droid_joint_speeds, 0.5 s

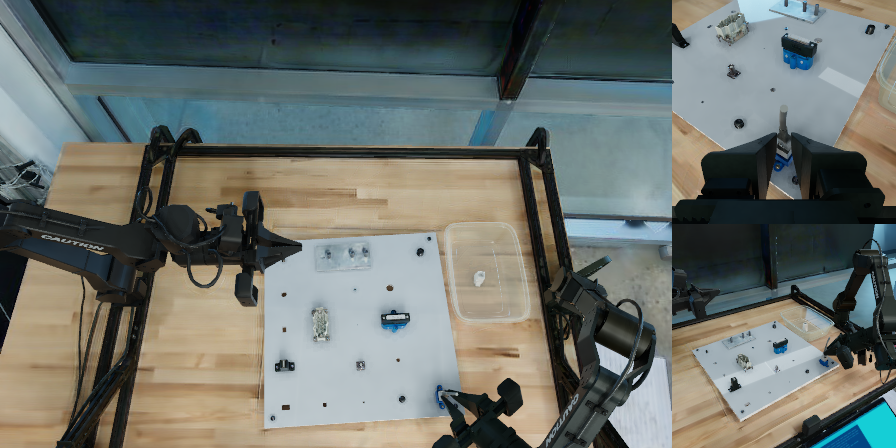R joints 61 123 86 -80 50 -53, 266 209 86, 53 -63 -57, -78 -62 -3, 13. Camera 469 310 1028, 1 -43 -90, -100 -2 0

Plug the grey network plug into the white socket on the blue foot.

[0.00, -0.01, -0.05, 0.09, 0.01, 0.02, 1.00]
